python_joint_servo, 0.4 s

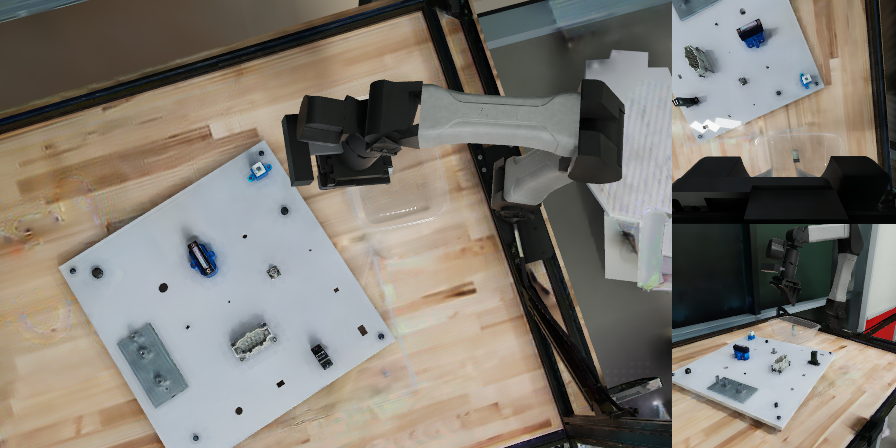R joints -23 79 72 -68 -5 -14, 222 -89 166, 26 -2 -96, -14 -99 -2, 36. Camera 358 212 1451, -5 -18 -98, -96 29 0
arm.servo_j([-0.393, 1.375, 1.254, -1.195, -0.081, -0.245])
arm.gripper.move(0.036)

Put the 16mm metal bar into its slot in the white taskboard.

arm.servo_j([-0.470, 1.470, 1.125, -1.205, -0.018, -0.334])
